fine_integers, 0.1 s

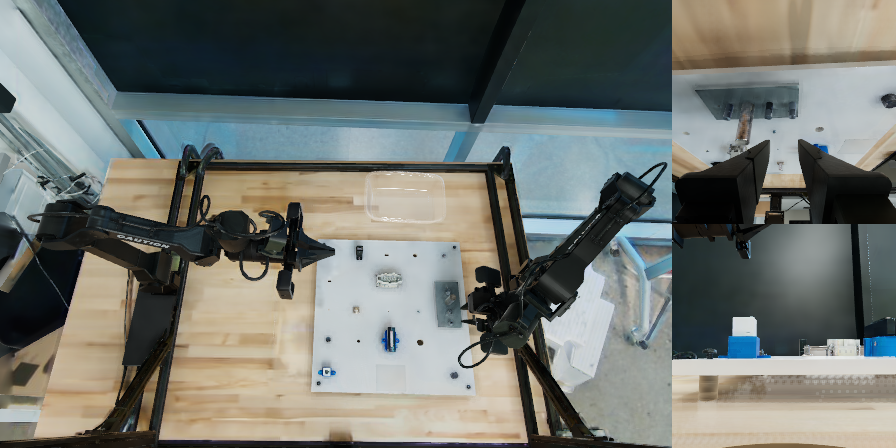R 177 90 104, 50 -4 -86, 6 100 0, 26. Camera 482 304 1059, 0 -42 -91, -100 -1 1
17689,8990,10411,803,26140,-285,2553

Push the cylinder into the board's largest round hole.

17672,6406,11441,-1457,26138,192,3590
